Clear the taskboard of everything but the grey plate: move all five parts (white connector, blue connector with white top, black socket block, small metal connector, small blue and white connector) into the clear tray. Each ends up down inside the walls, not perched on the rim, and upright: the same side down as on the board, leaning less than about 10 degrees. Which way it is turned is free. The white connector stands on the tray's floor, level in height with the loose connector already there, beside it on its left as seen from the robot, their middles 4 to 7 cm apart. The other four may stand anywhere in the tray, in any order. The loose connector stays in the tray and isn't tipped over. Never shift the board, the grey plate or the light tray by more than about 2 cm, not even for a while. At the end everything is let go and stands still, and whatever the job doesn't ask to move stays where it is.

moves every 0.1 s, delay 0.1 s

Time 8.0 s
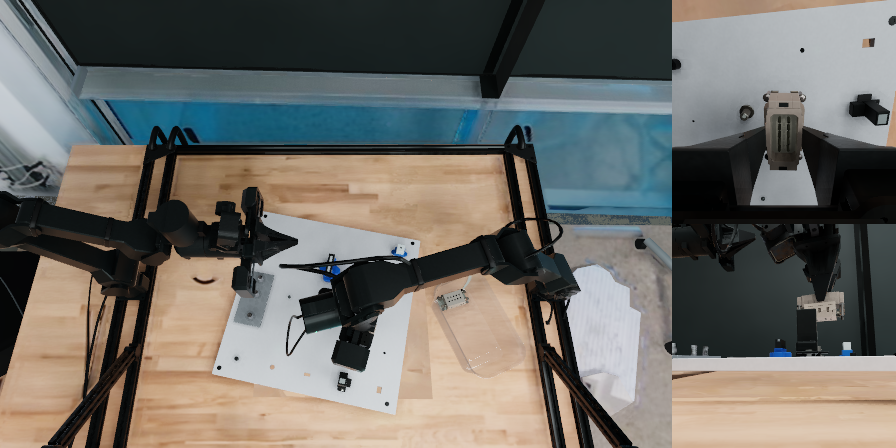C565 R514733299501600500472501404028

R535493505500486500490
R535494505500486500490
R536495504500484500490
R536494504500483500490
R534497505500483500490
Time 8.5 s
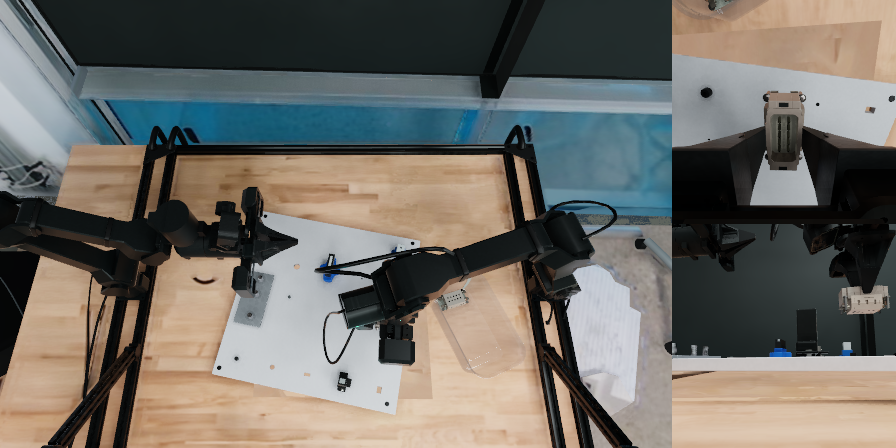C565 R532729301501600500498500400028

R532498504500483500490
R532499505500484500490
R534499505500485500490
R536500505500487500490
R537501505500489500490
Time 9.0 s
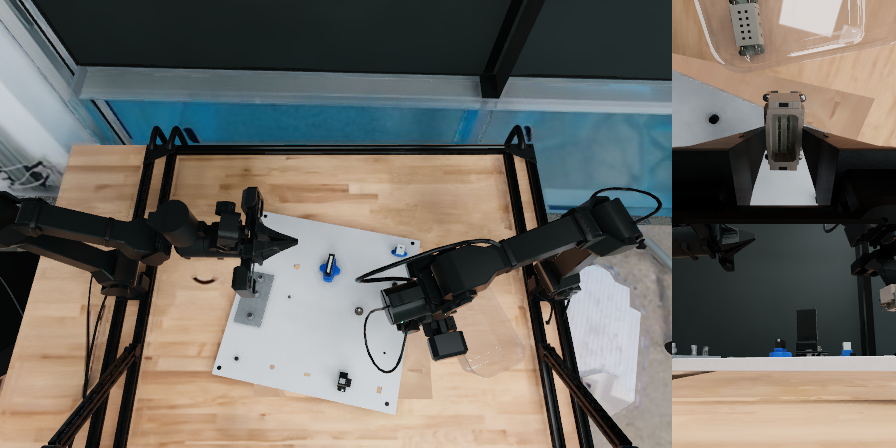C565 R549728303501600501525500403028

R536502504500491500490
R536502504500492500490
R534508504500493500490
R531515505500493500490
R521525503500495500490
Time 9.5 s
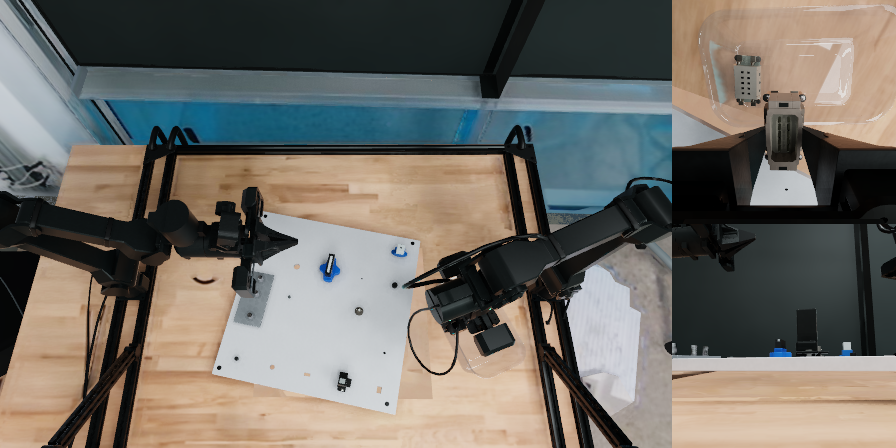C565 R566731305501600501537500407028

R513531502
R505521501
R502517500
R499518500
R500521500
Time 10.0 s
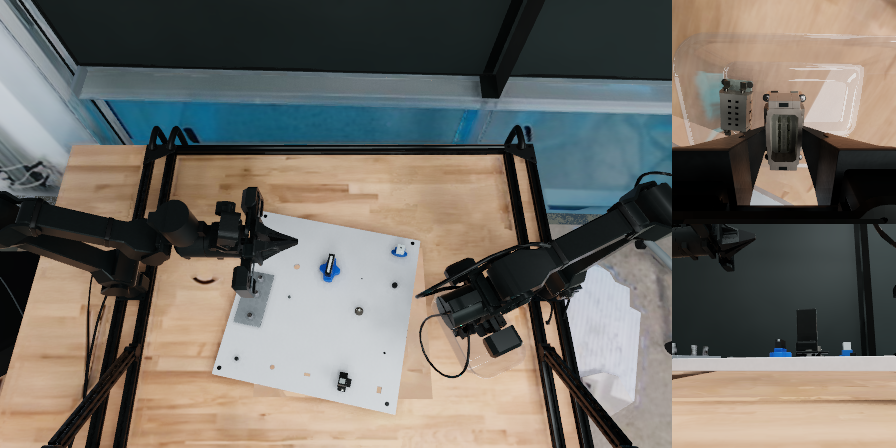C565 R570743306501600500540500408028

R499513500
R500511500
R500510500
R500510501
R499507500
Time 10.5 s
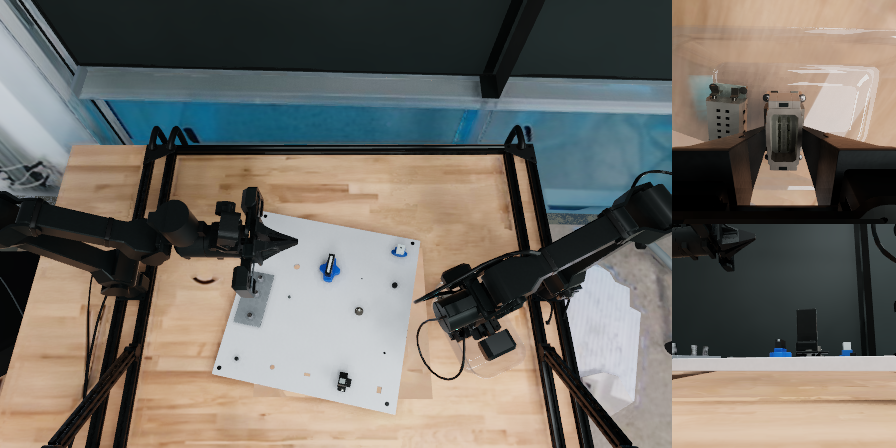C565 R569749306501600500540500408028

R500507500
R501507500
R501505500
R500504500
R500504500
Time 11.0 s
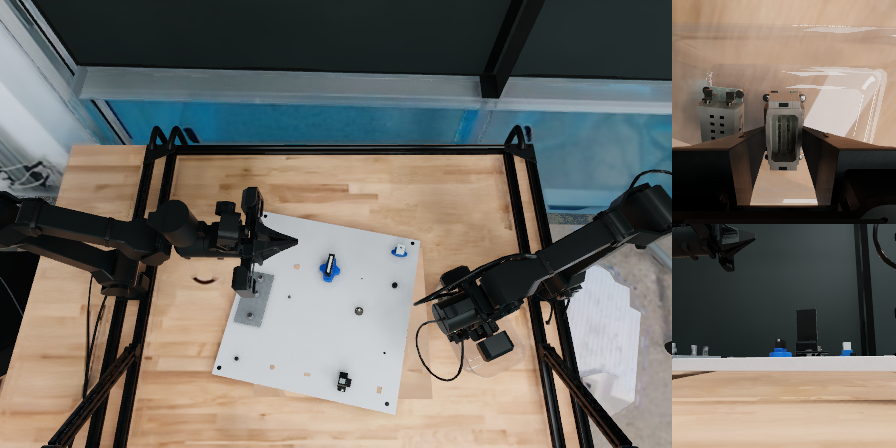C565 R569751306501600500540500408028

R500503500
hold
hold
hold
R500500500500499499514
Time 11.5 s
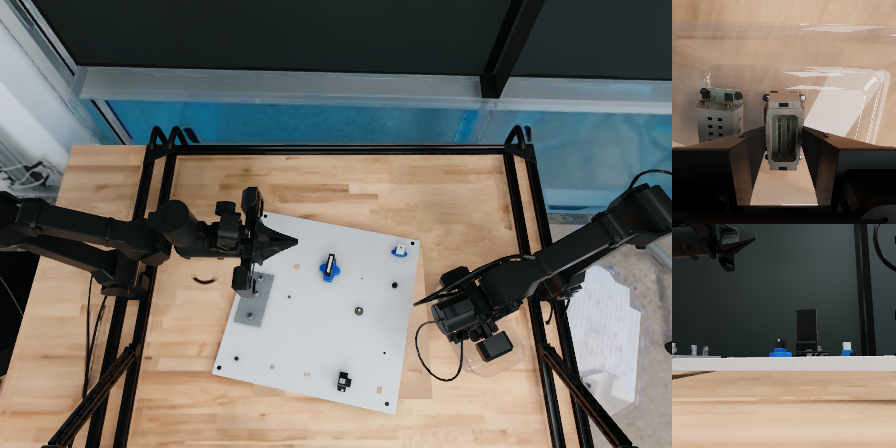C565 R569752306501600500540500408028

R499500500500499500506
hold
R501499500
R500493500
R500487500
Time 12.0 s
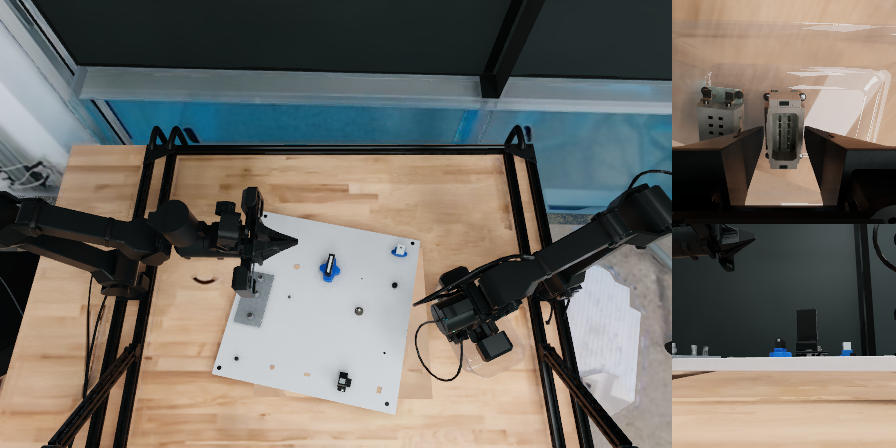C565 R569751306501600500540500408034

R497474499
R495465497
R484467492500503501500
R477474489500504502500
R469485485500505503500
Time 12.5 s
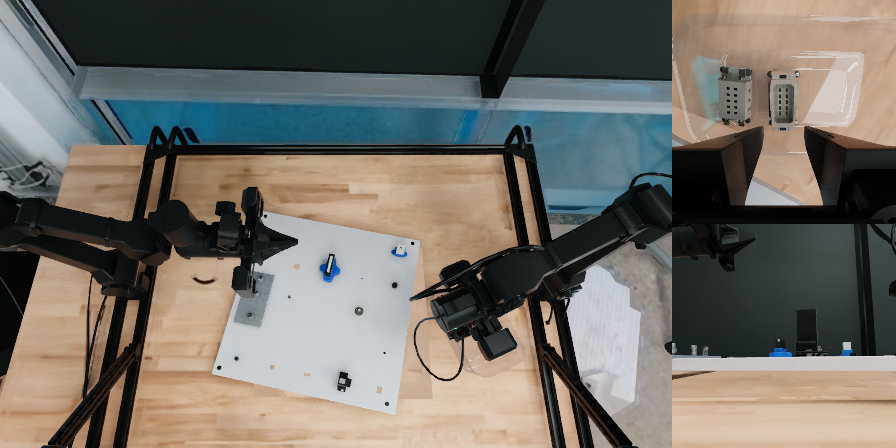C565 R564737303500600500538500407034

R469492485501505502500
R467497484501506503500
R466499484500507504500
R466500484500508504500
R467500484500509504500
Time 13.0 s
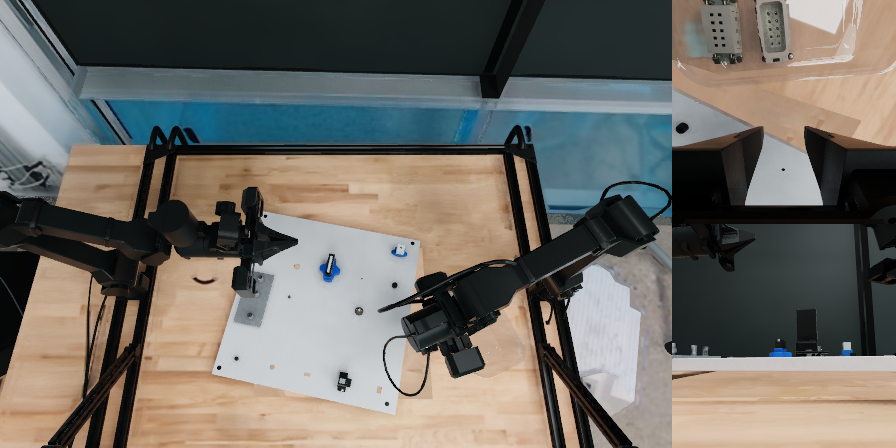C565 R549736296495600501529502404034

R467500484500511505500
R467499484499512506500
R467500484499512506500
R467500484499512507500
R467500485499512506500
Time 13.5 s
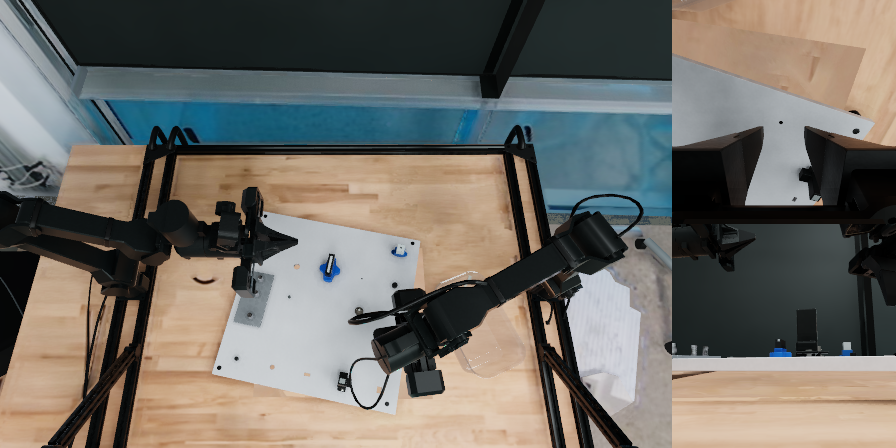C565 R531736287485599502508504400034

R467500484499512506500
R466500485499511506500
R467502485499510505500
R469502484499508504500
R475502487499506503500
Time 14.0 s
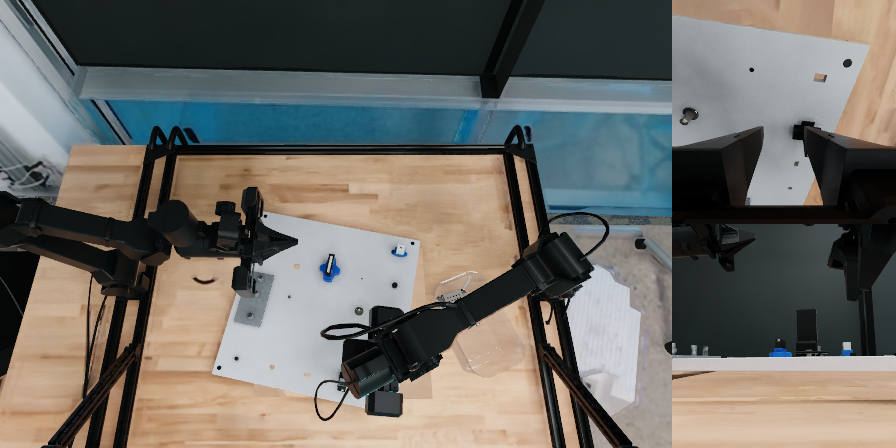C565 R515736280477597504490502401034

R479503489499505502500
R488501495500503501500
R491500496
R491501496500501501500
R489501495
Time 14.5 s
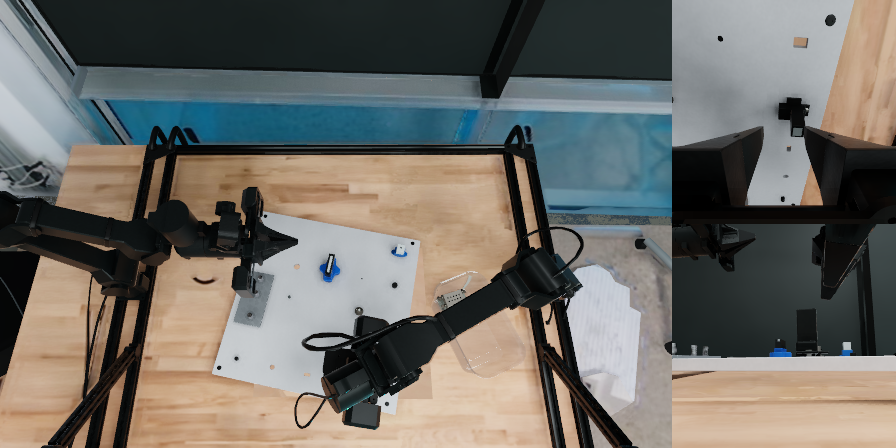C565 R508737276475597505485501401034

R492502496
R494502497500501500500
R494502499
R494501498
R494501498500501501500
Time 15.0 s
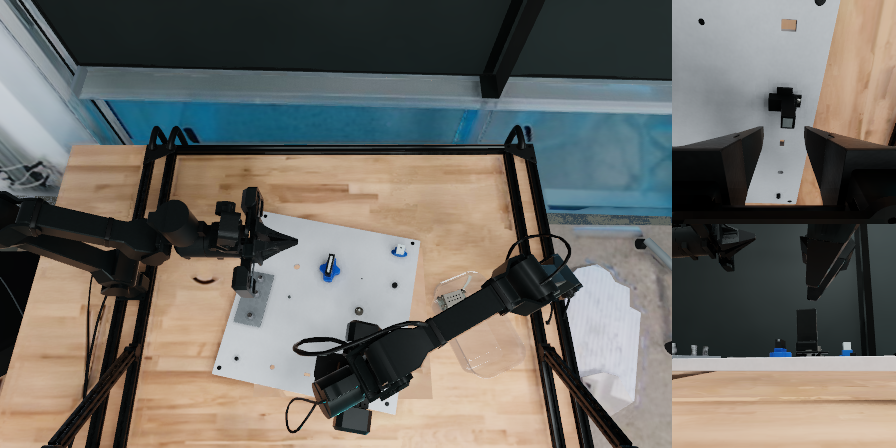C565 R504738274474597505484501401034

R495501498
R497500499
hold
hold
hold
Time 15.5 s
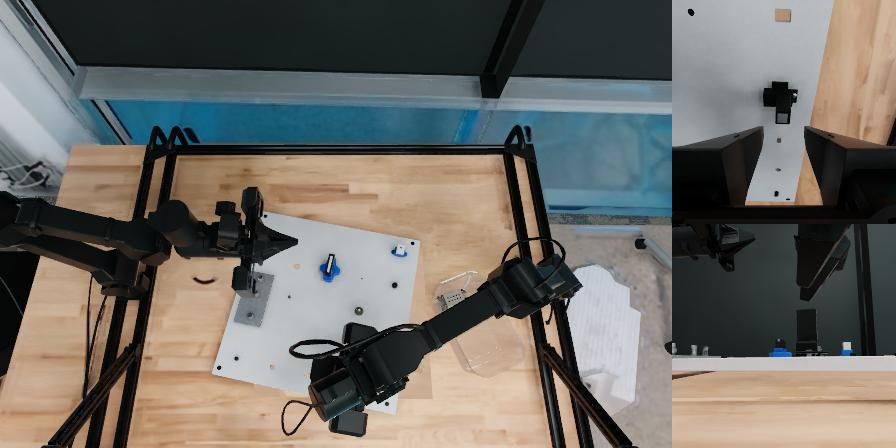C565 R503738274473596505484501401034

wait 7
R499506500
R500513500
R500516501
R499517501
R499514501500501499489
R500508500499501500489
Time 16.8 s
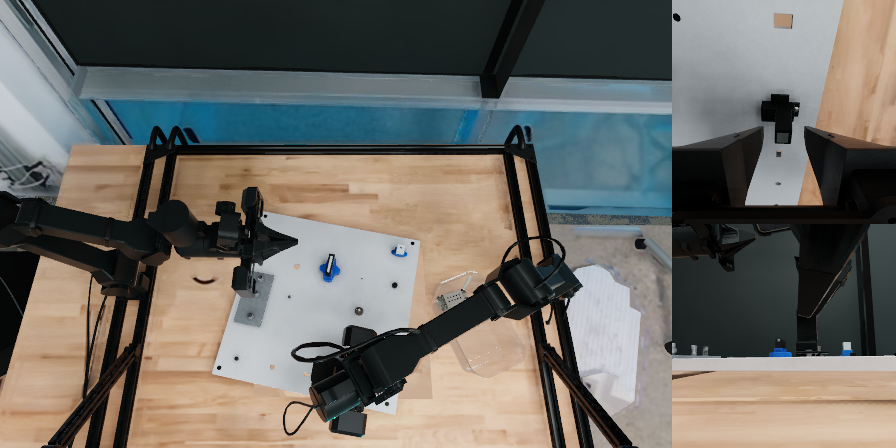C565 R503746274474596505484501401030

R500502500500500500470
R499501500500500500476
R500492499500500500487
R500485500500500500487
R507476502500500500487
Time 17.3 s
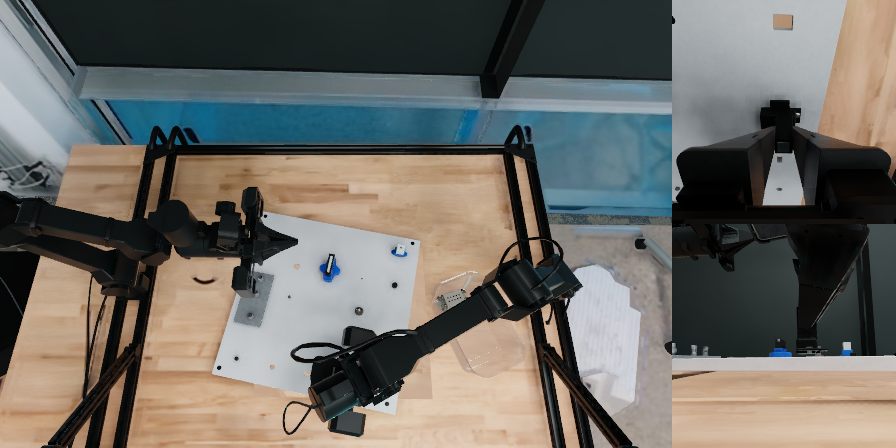C565 R503744274474597505483501401013

R512470503
R524469506
R533472508
R523484506
R508494502
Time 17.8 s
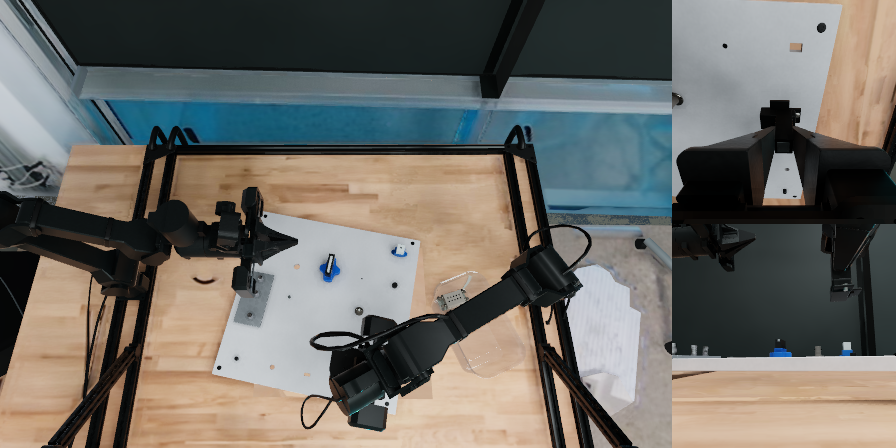C565 R514731276474596505483500401013

hold
hold
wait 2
R514500502500502500490
R527501506500505500490
R533502508500507500490
